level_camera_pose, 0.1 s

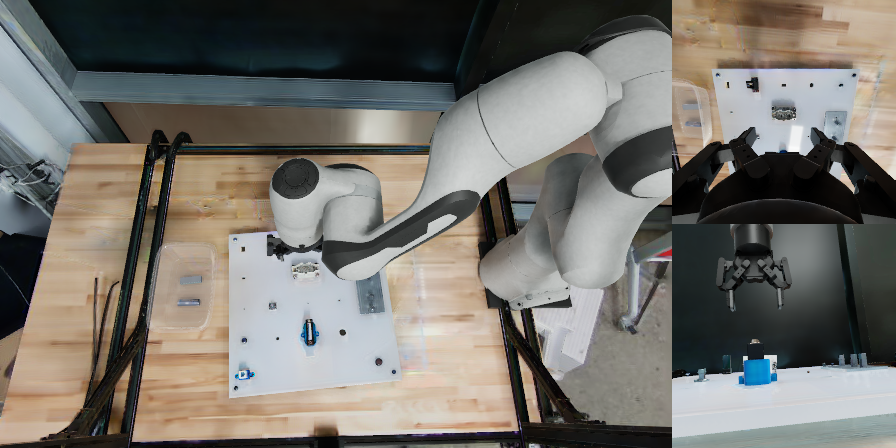R -37 877 312, 0 100 0, 100 0 10, 85. Camera 1041, 3 91 40, 100 -4 0
R491719328500600500600500510085

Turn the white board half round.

done
